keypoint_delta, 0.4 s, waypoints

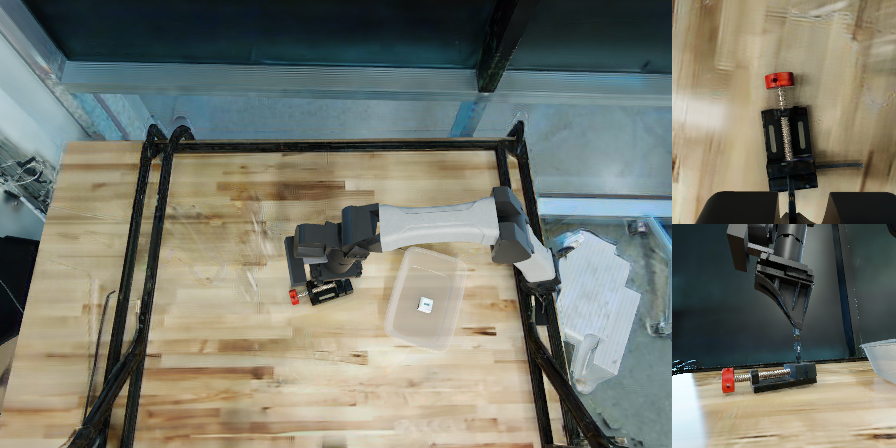R 29 966 283, -23 97 -4, -19 -1 98, 5. Camera 1073, 1 93 38, 100 -1 0

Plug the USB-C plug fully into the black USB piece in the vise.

R498508501507501504509501494
